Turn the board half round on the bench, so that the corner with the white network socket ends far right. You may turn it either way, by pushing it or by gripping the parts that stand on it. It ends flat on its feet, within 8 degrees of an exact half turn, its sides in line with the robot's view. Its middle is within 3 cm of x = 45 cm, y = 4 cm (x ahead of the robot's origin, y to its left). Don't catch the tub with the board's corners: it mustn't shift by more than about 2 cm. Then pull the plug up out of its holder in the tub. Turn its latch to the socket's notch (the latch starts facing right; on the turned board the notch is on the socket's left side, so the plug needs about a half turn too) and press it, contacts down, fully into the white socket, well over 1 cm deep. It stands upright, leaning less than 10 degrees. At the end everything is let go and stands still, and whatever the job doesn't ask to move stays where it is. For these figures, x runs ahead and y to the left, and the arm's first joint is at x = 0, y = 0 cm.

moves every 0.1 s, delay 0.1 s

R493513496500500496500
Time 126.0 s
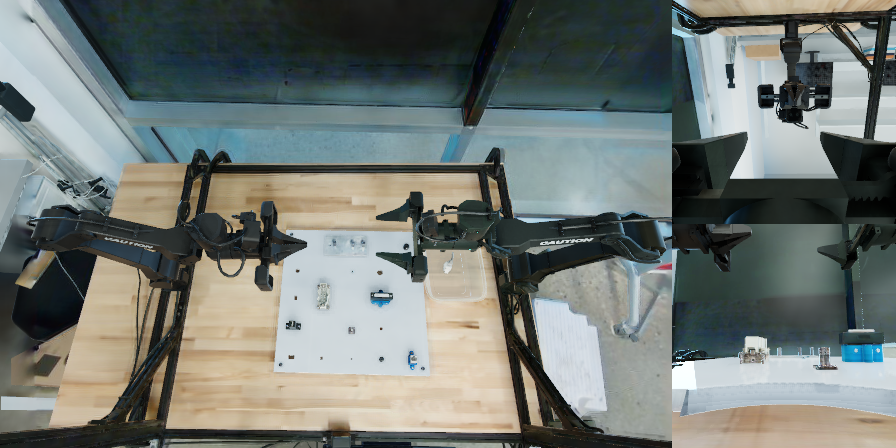C565 R522686326400504504496500400080

R485525491500500491500
R484529489500499490500
R484529490500499490500
R483530490500499490500
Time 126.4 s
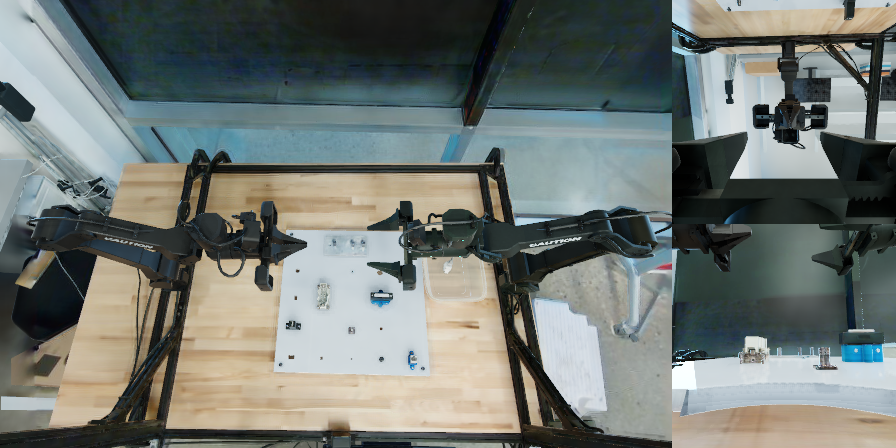C565 R517695323401514503497501400080

R483528490500499490500
R484529491500500490500
R483530489500500490500
R484528490500500490500
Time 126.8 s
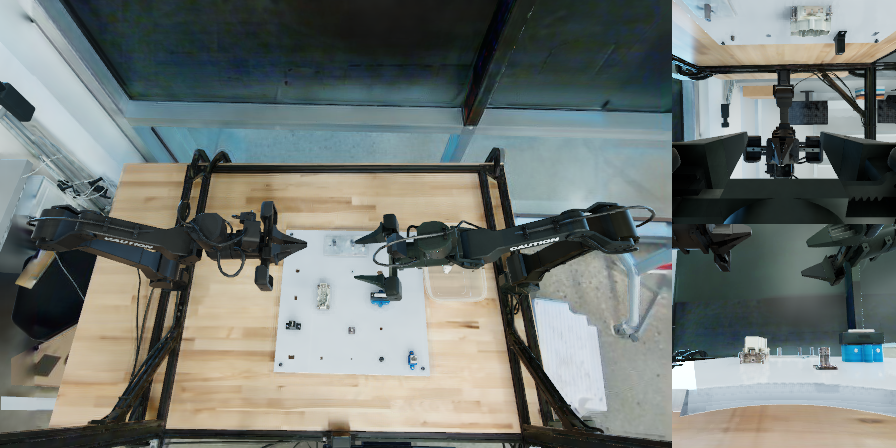C565 R510707319404528502499501400080

R484528490500499490500
R483530490500499490500
R484529490500500490500
R484528490500500490500
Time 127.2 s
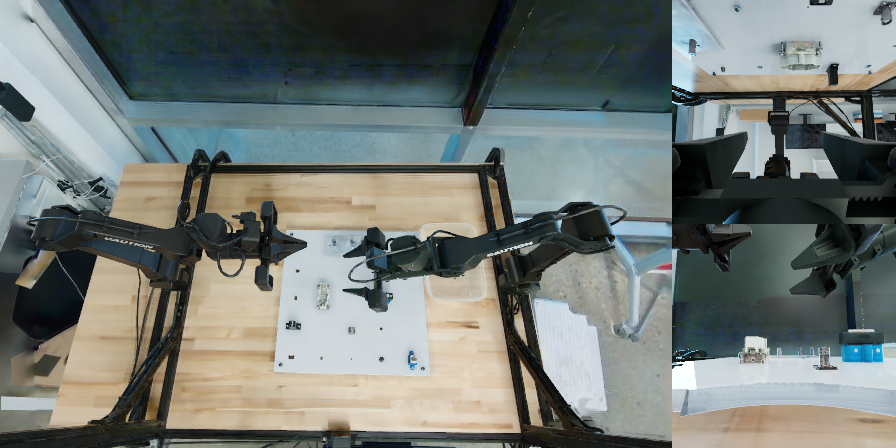C565 R504719315409541501500501400080

R484528490500499490500
R485527491500499491500
R491516494500500495500
R493513495500500496500
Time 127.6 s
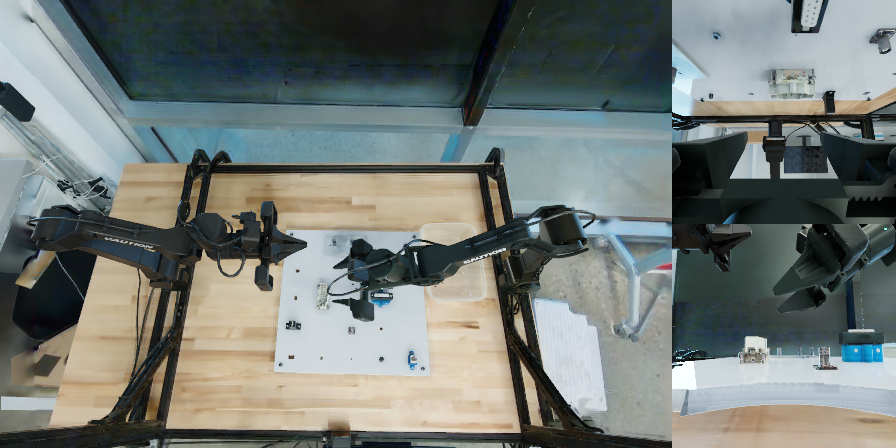C565 R499729311415553500500501400080

R493514495500500495500
R492514495500500495500
R494511496500499496500
R495508497500499497500
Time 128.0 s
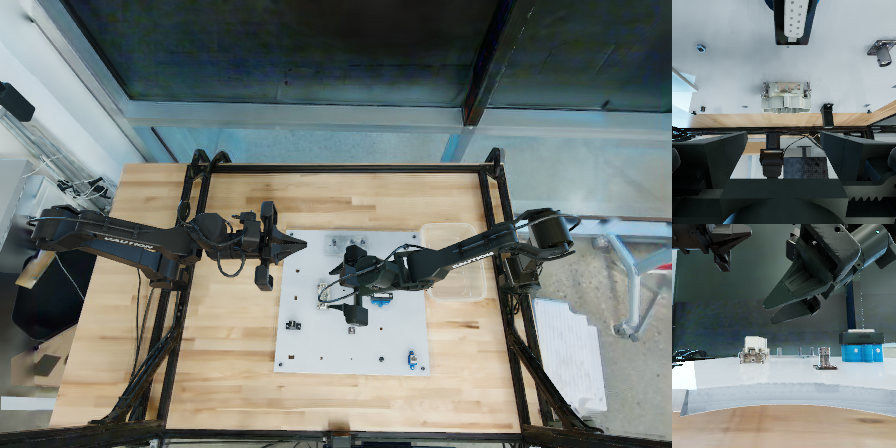C565 R496734310418558500500501400080

R496507497
R497506497500500498500
R497506497
R497505498500500498500
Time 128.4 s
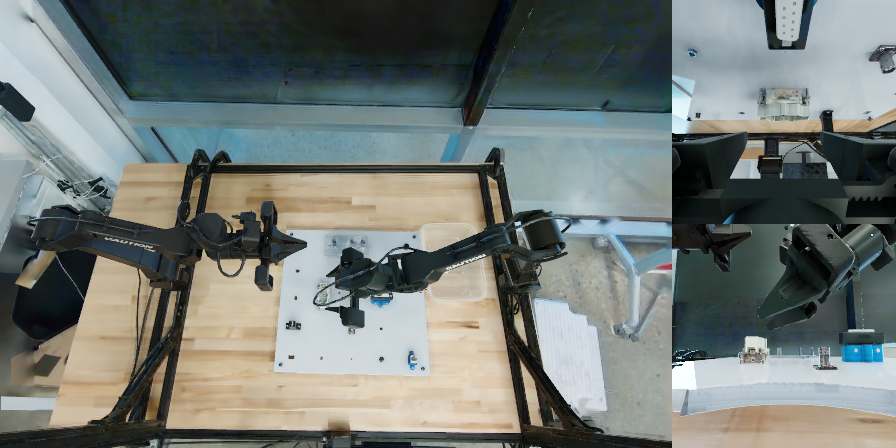C565 R495737309420560500501501400080

R497505498
R498504499500500498500
R499503499
hold
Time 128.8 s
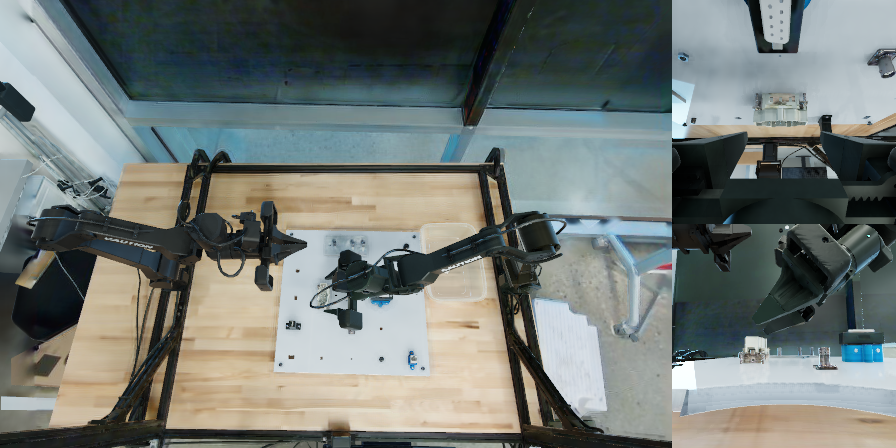C565 R494739308422562500501501400080

hold
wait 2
R496510500
R492520501
R489525501
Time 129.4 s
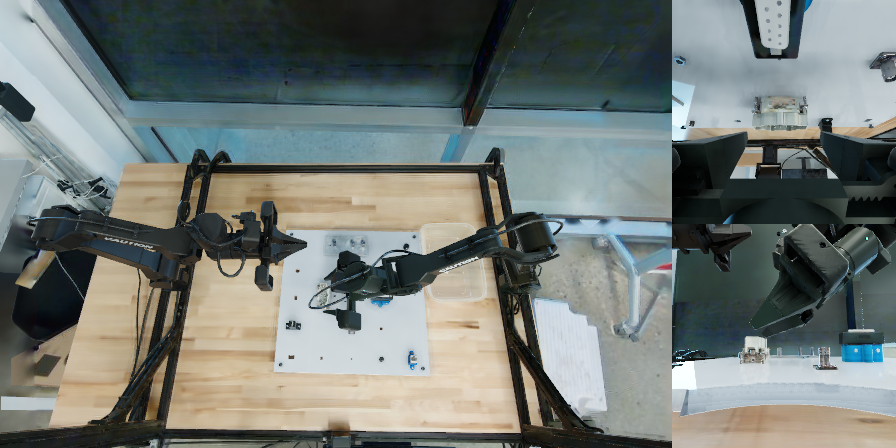C565 R493741308422562500501501400080

R489524501501500501500
R493514500
R498505500
hold
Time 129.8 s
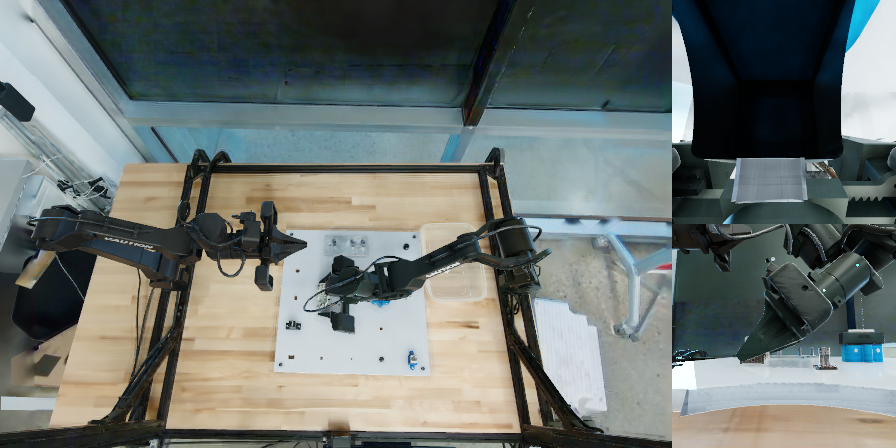C565 R489749308421562500500501400080

hold
R500500500500500500460
R500500500500500500460
R500500500500500500460
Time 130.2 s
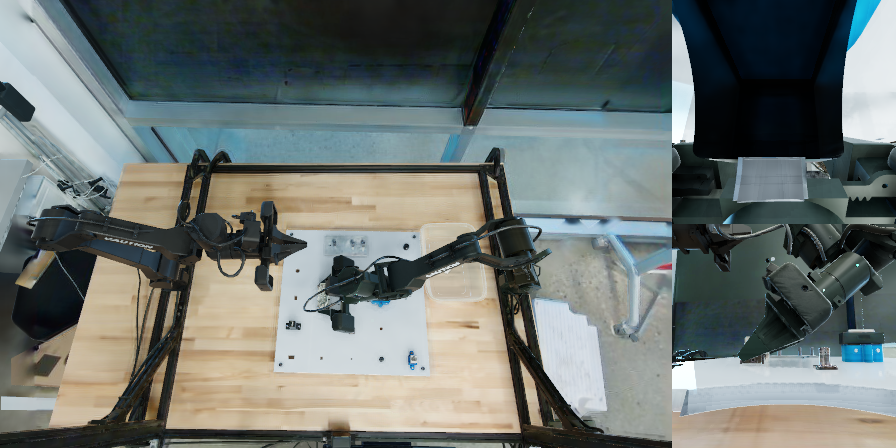C565 R489749309421562501500501400066

R500500499500499500460
R500500499500500500460
R501501500500500500460
R489495508500492500490
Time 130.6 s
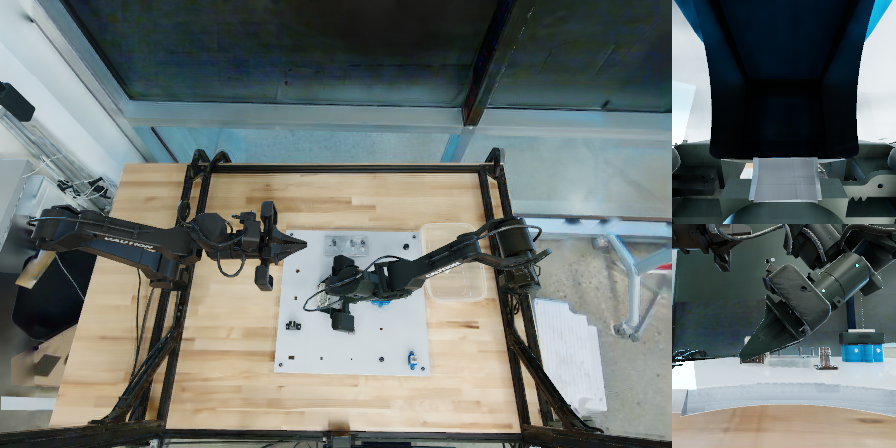C565 R489749309421562501500501400063

R479490515501484500490
R471490521501480500490
R470492524502481501490
R479493515501487502490
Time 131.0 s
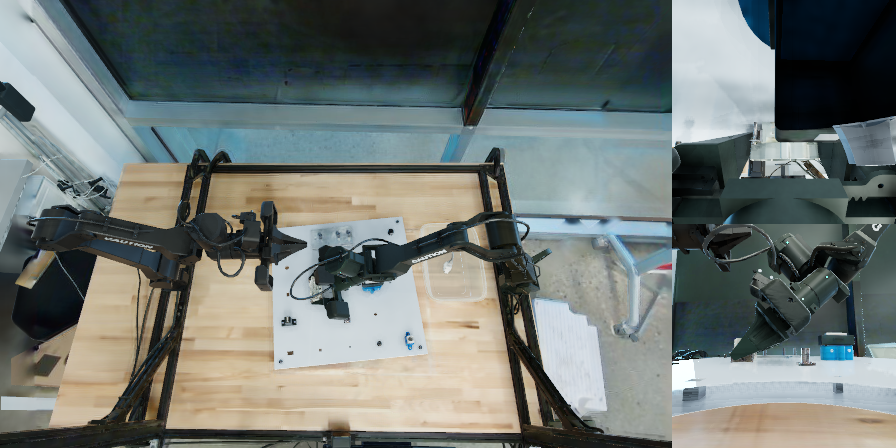C565 R483749314425564485520500402064

R484493513501487502490
R484492512501482502490
R485491506501479502490
R490492496501478502490
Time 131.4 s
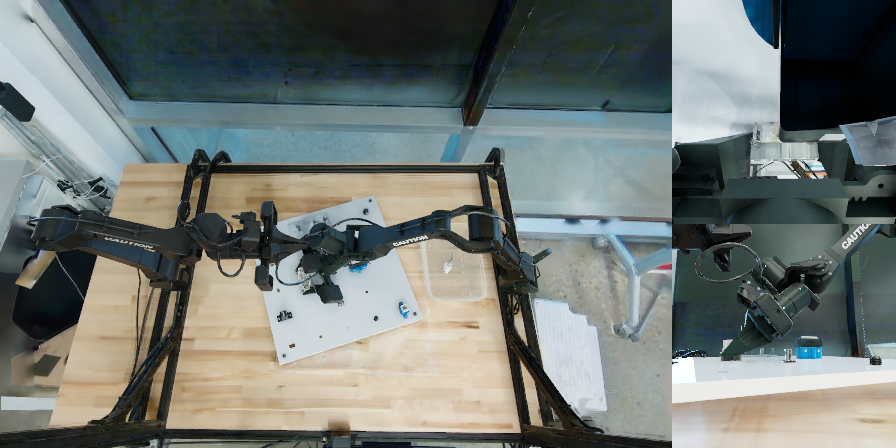C565 R477749320430564469540500408064

R496492487500478502490
R499491486500478502490
R504491487501478502490
R507491489501479502490
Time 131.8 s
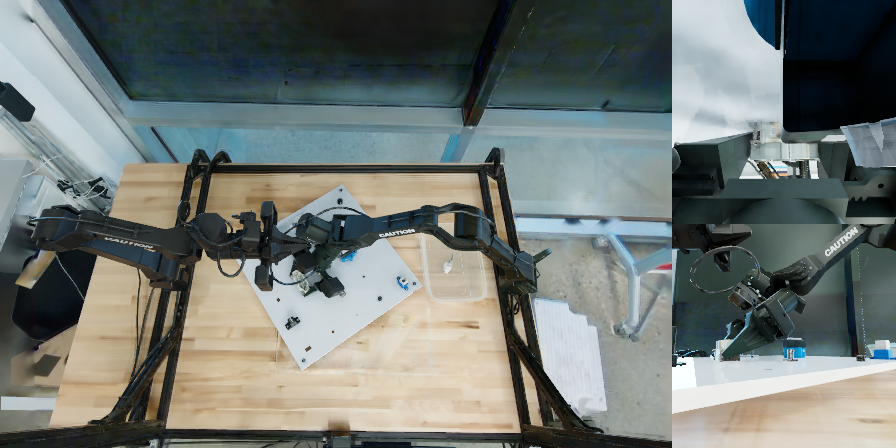C565 R476749317442564450565499424064

R510491489500479502490
R512492490500478502490
R515491491500478502490
R518490492500479502490
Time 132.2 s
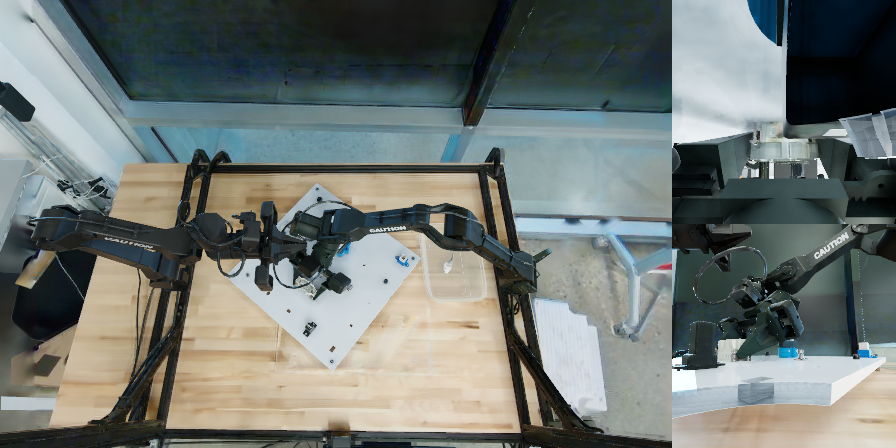C565 R481749313460564435584498446064

R523490492500479503490
R526491492500479503490
R529492491500479502490
R531493491500479502490
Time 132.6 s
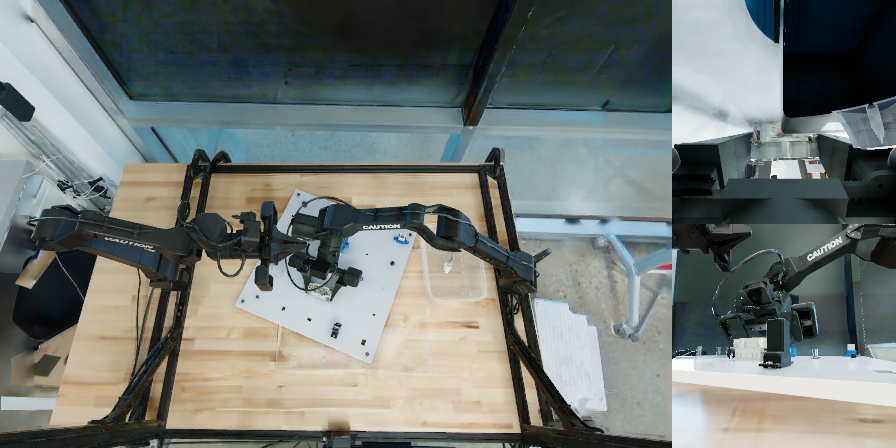C565 R492749311480564426596497472064

R527495492499478503490
R522497493499479502490
R511499496499487502490
R502499498499496503490
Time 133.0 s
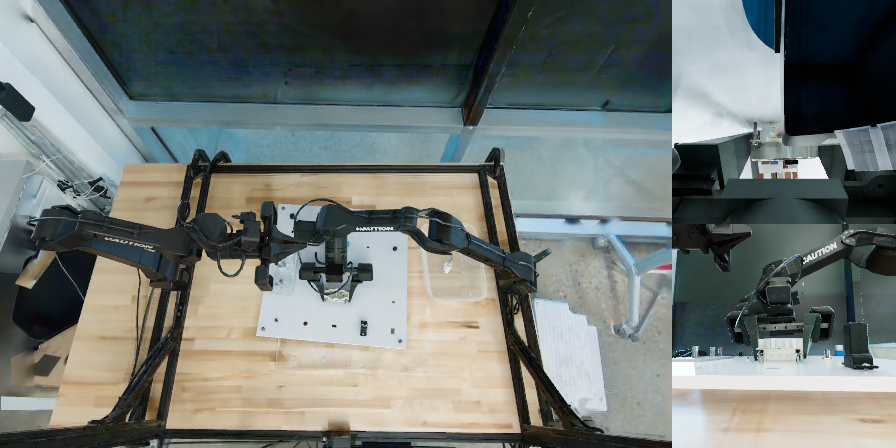C565 R502749308502563422600497501064

R498498500500500502517
R498496500500500502517
R497496499499500502515
hold
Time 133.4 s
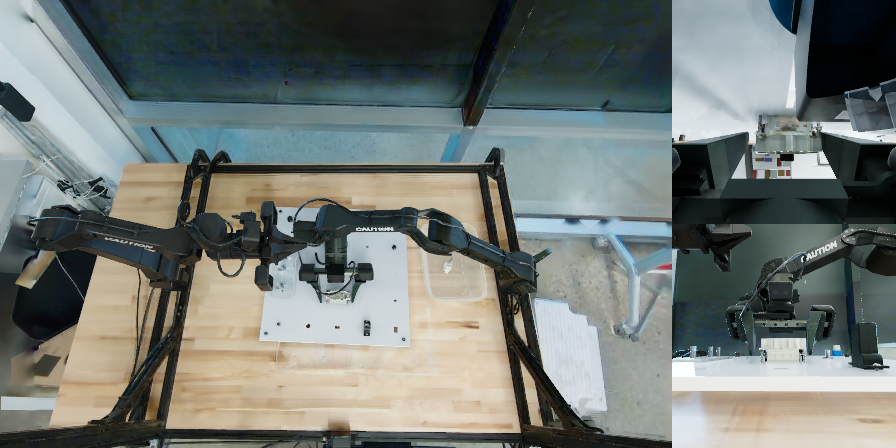C565 R502748308501562422600502503078

hold
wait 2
R502488504500508500500
R503476507500516500500
R503477507500521500500
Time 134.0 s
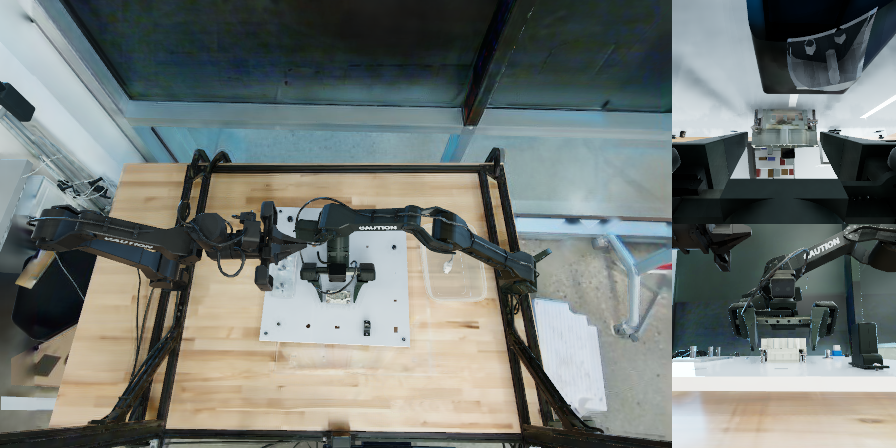C565 R503745308497562422600501497079

R502484504500521499500
R501491502500521499500
R500493502500521500500
R500498501500521500496
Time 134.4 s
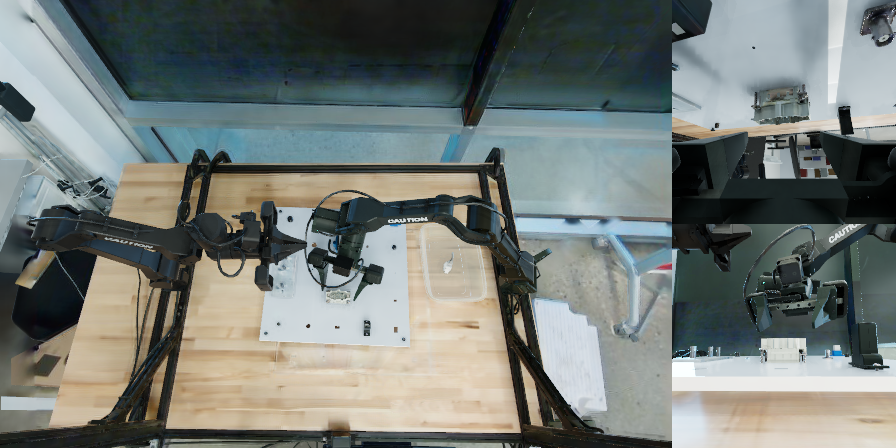C565 R503738309474562426595500467079

R499499500500521500500
R500500500500521499494
R499500501500521499500
R499500501500521499494
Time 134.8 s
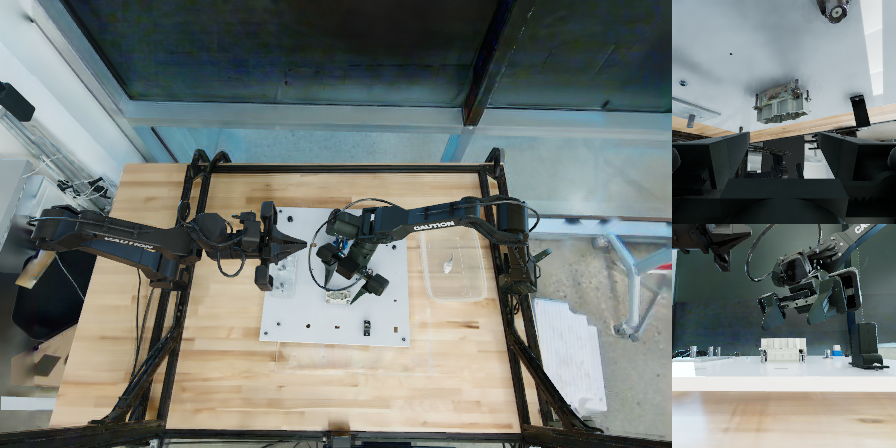C565 R503738309455563437581500442074

R499500500500521500500
R499500500500521500494
R499501501499521499500
R500501501499521499495
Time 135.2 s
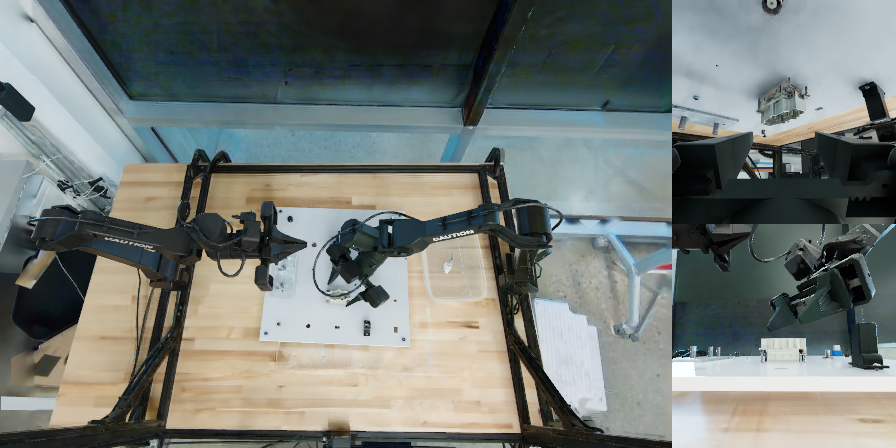C565 R502738308439564453561500421067

R500500500500521499500
R500500501500521499495
R499500501500521500500
R500501501500521500494
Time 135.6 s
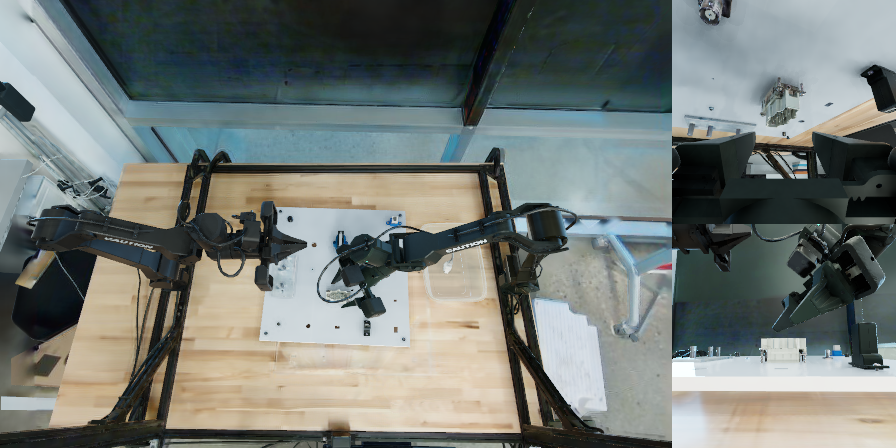C565 R502738308429565472537500407061

R500500501500521500500
R500500501500522499494
R500500501499521499500
R500500501500513500500
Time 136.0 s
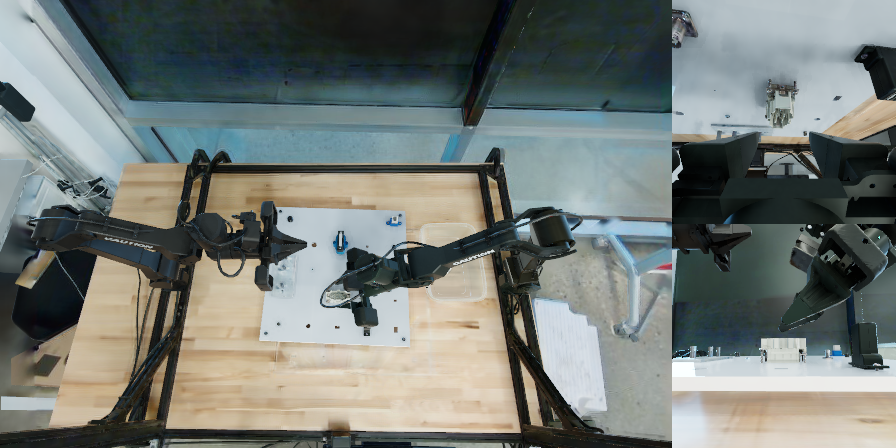C565 R501738308425566494508501400054

R500501501500505500500
hold
hold
hold
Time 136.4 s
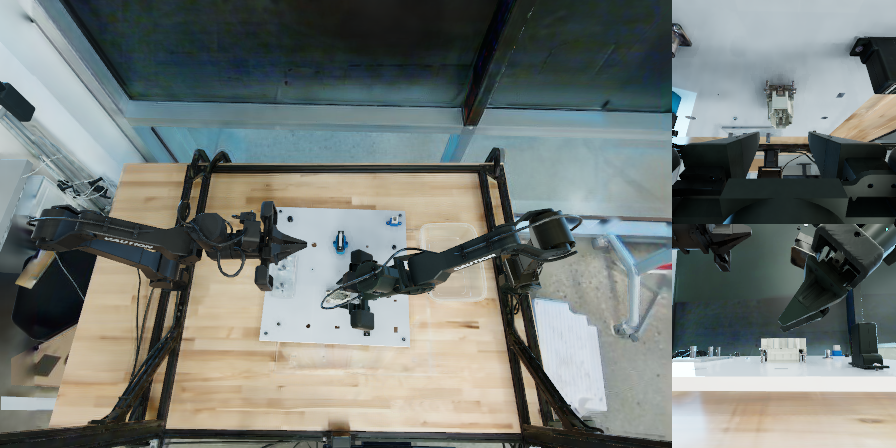C565 R501738308425566500500501400053

hold
R496510501
R493520502
R492526502500501500500
R492527502
R495517502
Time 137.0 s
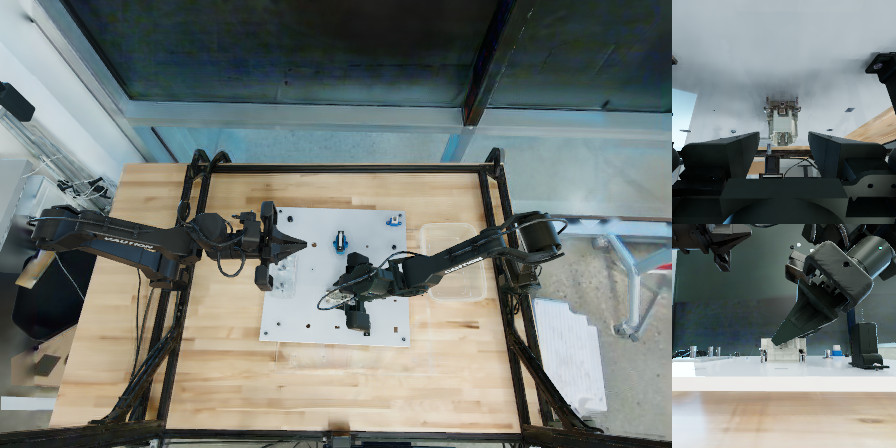C565 R498746308425566501500501400053

R498506501
R500501500500500499491
R500501500500501499491
R501501499500500500494
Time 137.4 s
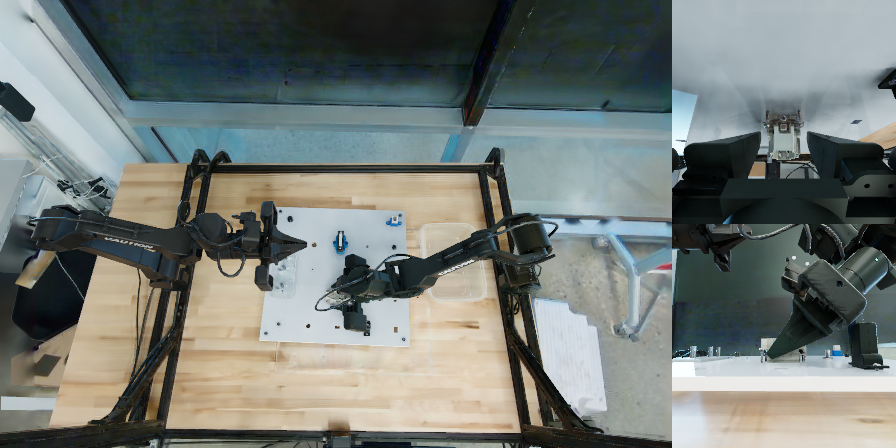C565 R498749309425566501499501400048

hold
hold
hold
R500500500500500500460
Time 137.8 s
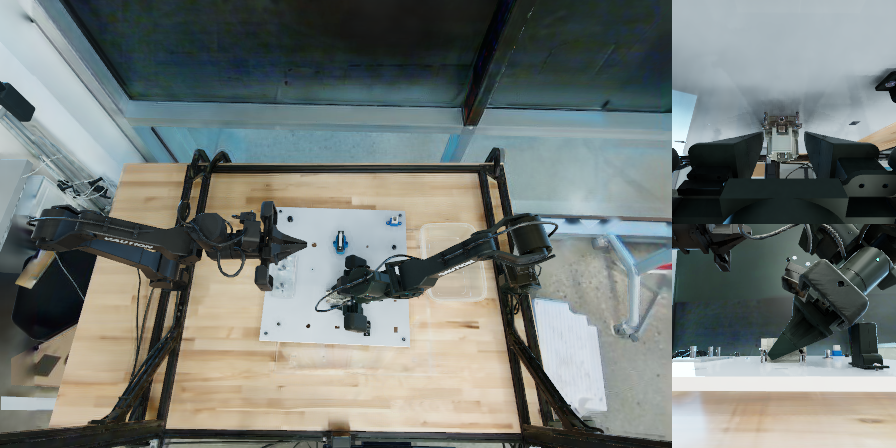C565 R498749308425566501499501400044

R500500500500500499460
R500500499499500500469
R500499499500500500470
R500500500500500500470
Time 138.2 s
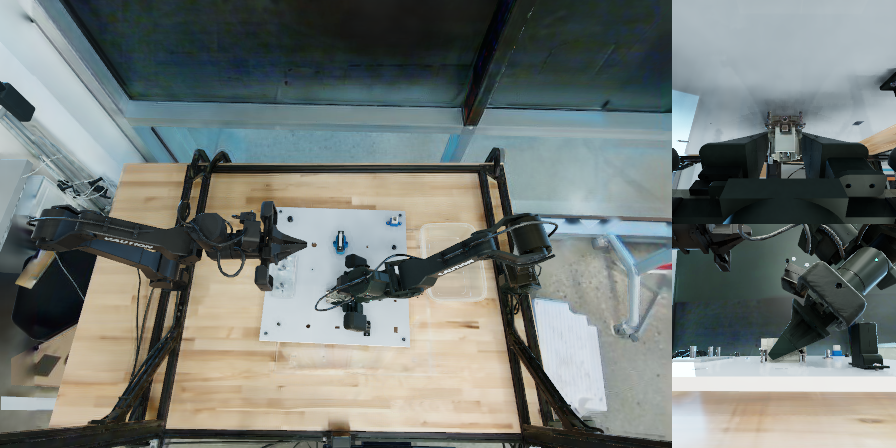C565 R498749309425566502499501400031

R500500500500500500470
R502497497500492500490
R503493493500484500490
R505493490501480500490
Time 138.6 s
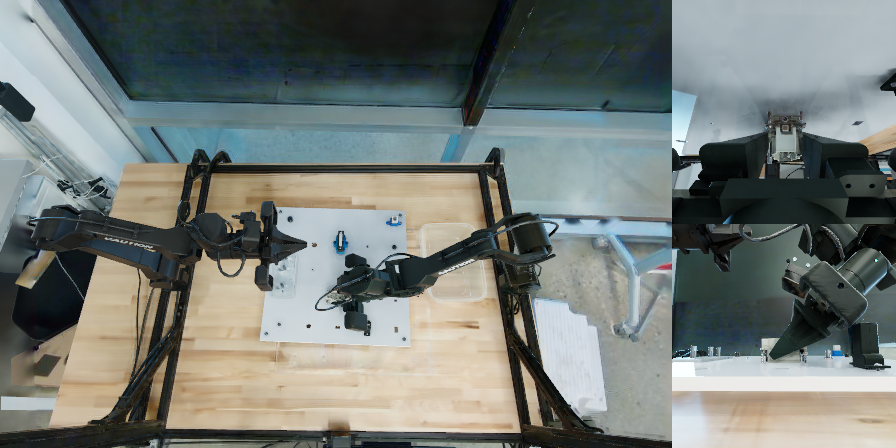C565 R498749309425567498503501400032

R505495487501479500490
R501494485500479501490
R497494486500479502490
R495495486500479502490
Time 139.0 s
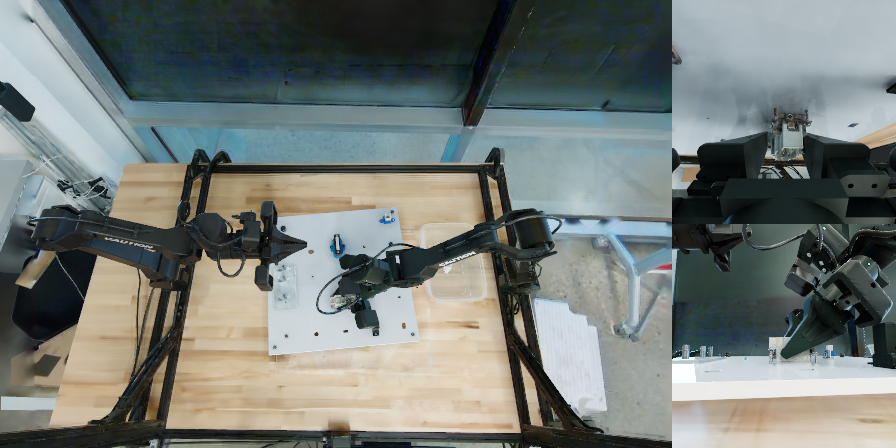C565 R501749305430568478530500405034

R494495486500479502490
R495494487501479502490
R497494487500480502490
R500493488500480502490
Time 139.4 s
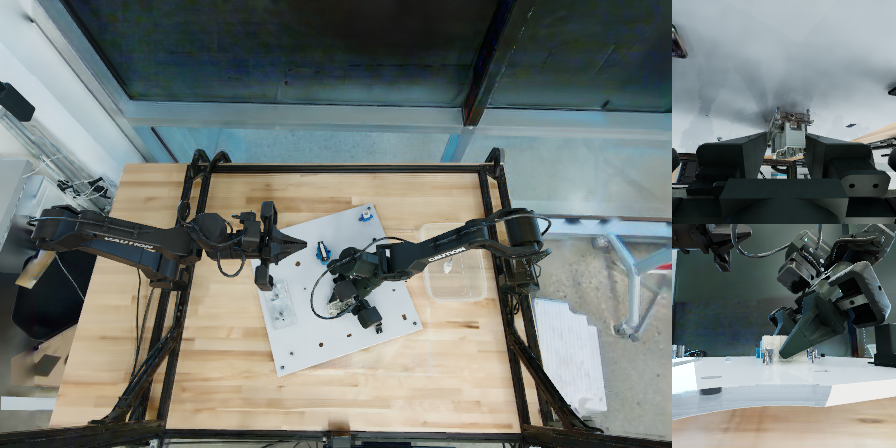C565 R500748301439568460555500416035

R502494490500480501490
R504494496500479501490
R507495501500479502490
R509494505500479502490
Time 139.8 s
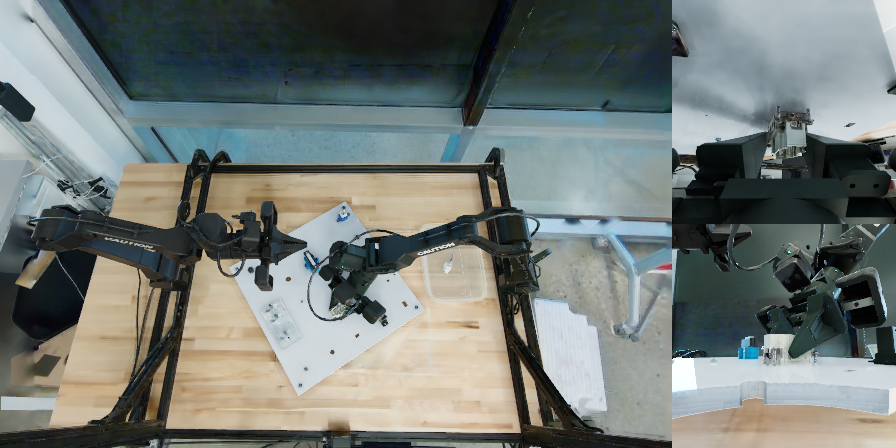C565 R502748299453568444575499434035

R509494506500480502490
R510493507500480502490
R511493508500480502490
R514493508500480502490
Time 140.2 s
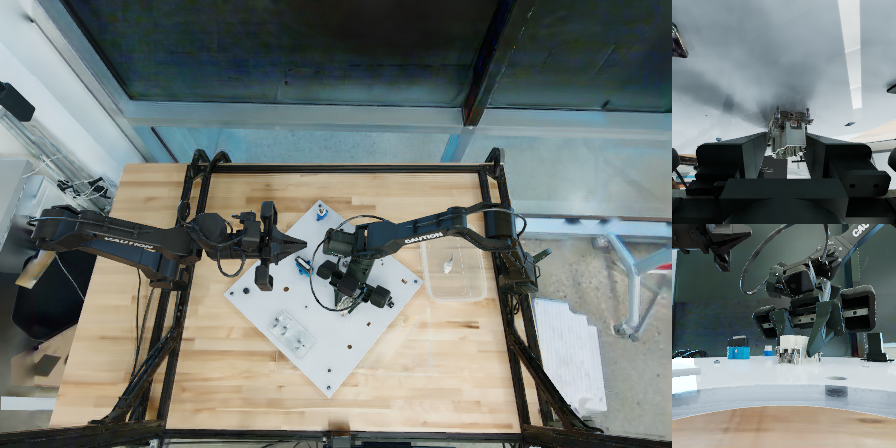C565 R507748303470568433590498457035

R516494508500480502490
R519494507499480502490
R521493506499480502490
R526495504499480502490
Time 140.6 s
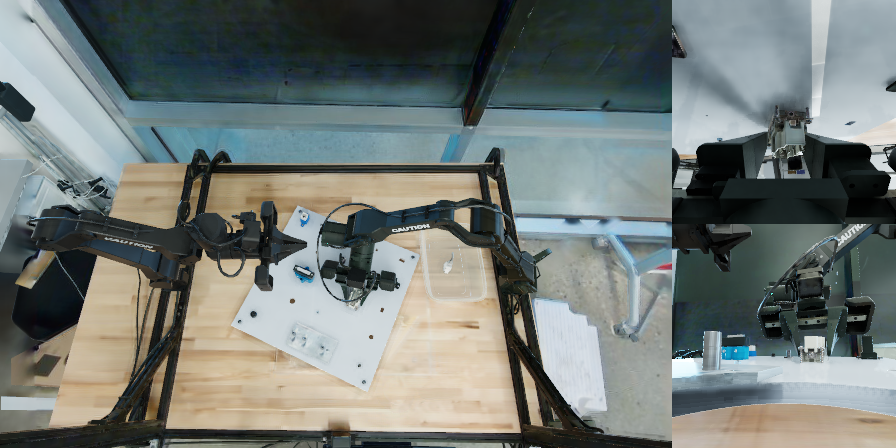C565 R514748307490568427599498484035

R530496504500480501490
R531498504500480501490
R529499504500480502490
R517501502499488501490
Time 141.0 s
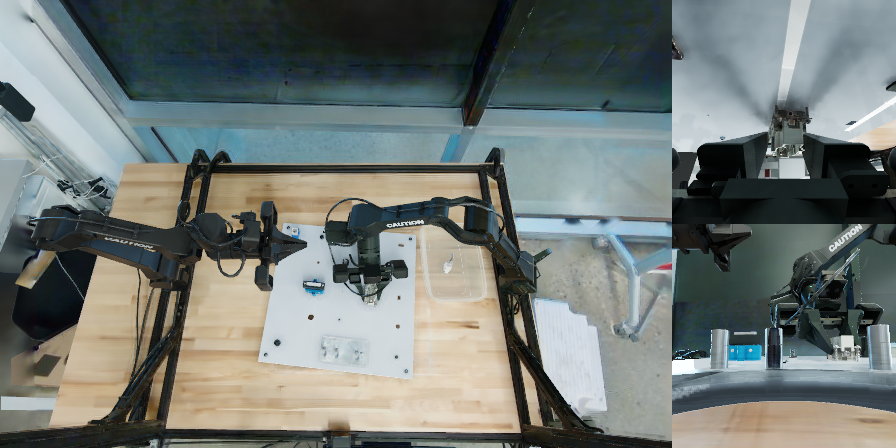C565 R526748309509567427599500512034

R505502500499496501490
R499500499499500501522
R499500499500500501523
R499499499500500500520
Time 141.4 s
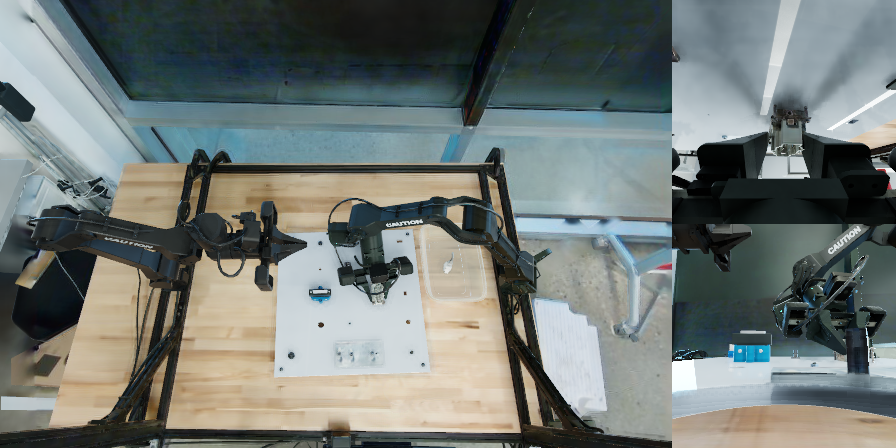C565 R528748309514566426598501520042

hold
hold
hold
hold
